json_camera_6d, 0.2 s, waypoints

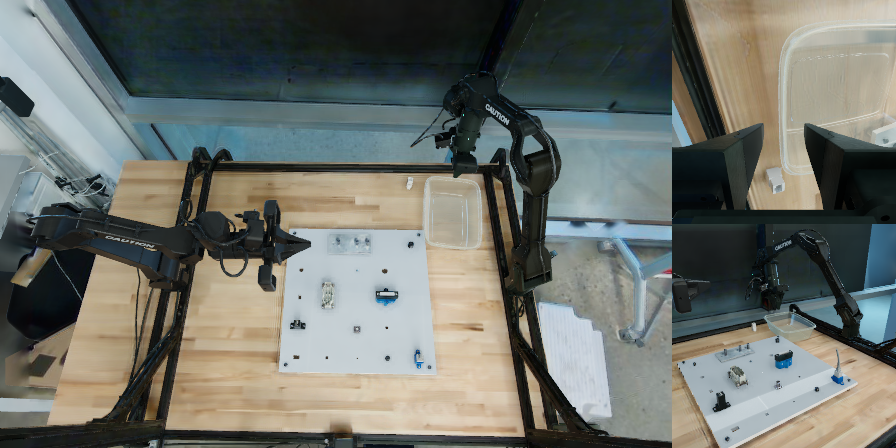R 344 -153 1120, -4 72 70, -13 69 -71, 33. Camera 1038, -1 -43 -90
{"arm": {"position": [0.344, -0.153, 1.120], "rotation": [0.990, 0.124, -0.065, -0.133, 0.687, -0.714], "gripper": 0.033}}

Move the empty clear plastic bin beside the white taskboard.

{"arm": {"position": [0.344, -0.144, 1.128], "rotation": [0.990, 0.124, -0.067, -0.134, 0.683, -0.718], "gripper": 0.033}}
